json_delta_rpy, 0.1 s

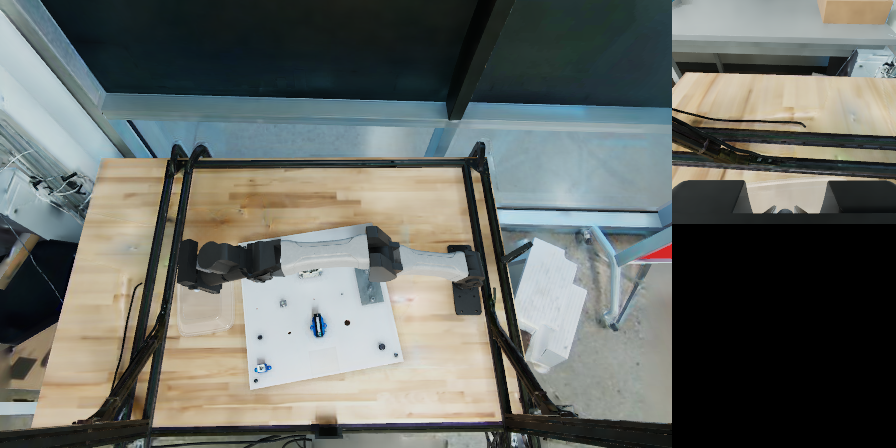R 704 41 120, 89 5 -45, 6 -100 0, 14. Camera 377 304 1067, -2 -41 -91, -100 1 2

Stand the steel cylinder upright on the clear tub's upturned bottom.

{"arm": {"position": {"x": -0.1, "y": -0.6, "z": -3.3}, "grip": 0.00}}
